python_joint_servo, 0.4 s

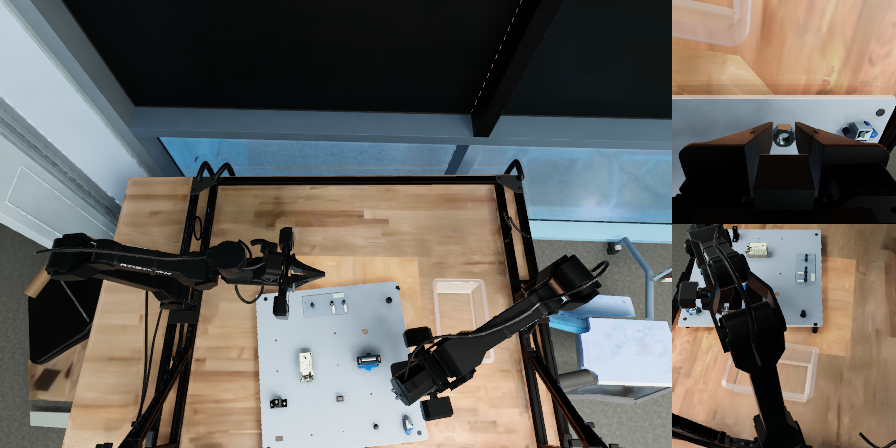R joints 32 106 78 -55 -1 22, 311 198 84, 11 8 -99, -18 98 6, 18. Camera 489 262 1089, 2 -41 -91, -100 -2 -1
arm.servo_j([0.558, 1.851, 1.370, -0.958, -0.014, 0.380])
arm.gripper.move(0.018)

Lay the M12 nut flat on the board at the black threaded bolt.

arm.servo_j([0.588, 2.089, 1.684, -1.036, -0.009, 0.317])
arm.gripper.move(0.000)
